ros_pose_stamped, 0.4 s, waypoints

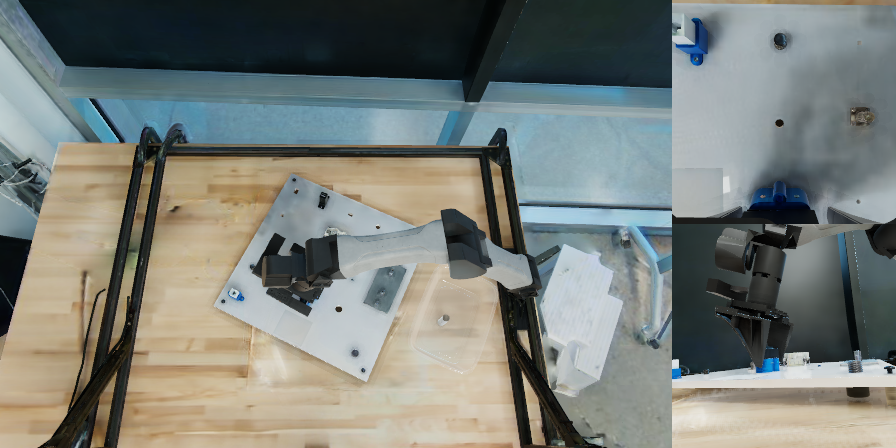R 482 24 52, 27 -16 -95, -44 -90 3, 74. Camera 449 296 1067, -2 -40 -92, -100 0 2
pose: {position: {x: 0.4819, y: 0.0241, z: 0.0519}, orientation: {x: 0.963, y: -0.218, z: 0.150, w: 0.051}}
gripper: {position: 0.0740}

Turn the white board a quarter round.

pose: {position: {x: 0.4893, y: 0.0259, z: 0.0489}, orientation: {x: 0.959, y: -0.216, z: 0.177, w: 0.040}}
